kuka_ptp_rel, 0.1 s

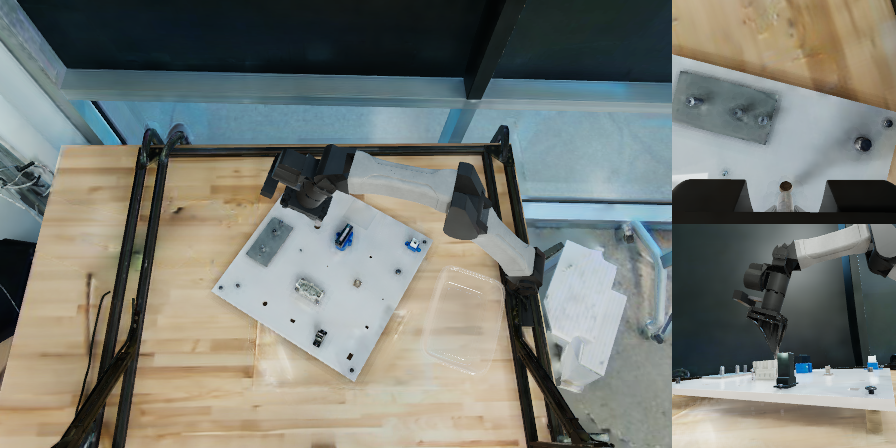R joints -16 136 131 -64 1 1, 482 -144 96, 32 -12 -94, -30 -95 1, 13. Camera 453 292 1071, -2 -39 -92, -100 1 1

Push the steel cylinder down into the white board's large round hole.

PTP_REL {A1 0.00, A2 -0.07, A3 -0.34, A4 0.27, A5 -0.01, A6 -0.01}
GRIP(0.0)
